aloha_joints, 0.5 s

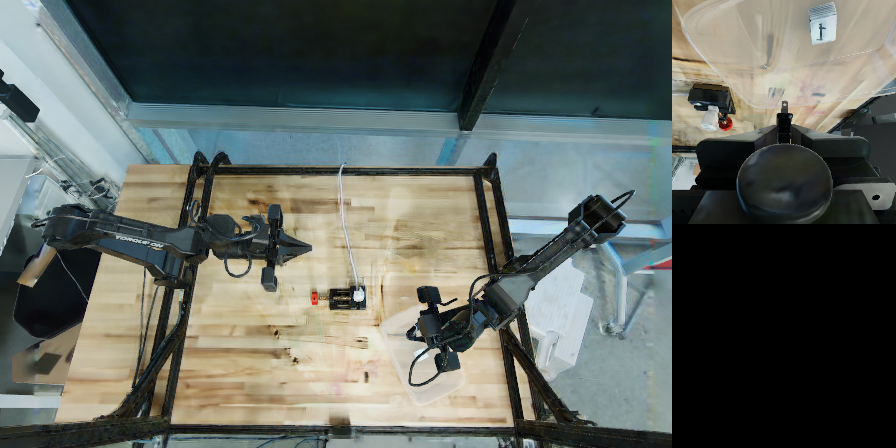R joints 38 74 43 -21 18 21, 293 162 122, 65 12 -75, -18 98 0, 13. Camera 474 306 1045, 1 -42 -91, -100 -2 0
[0.663, 1.298, 0.758, -0.372, 0.311, 0.371, 0.16]

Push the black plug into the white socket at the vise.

[0.419, 1.385, 0.833, -0.323, 0.201, 0.228, 0.00]
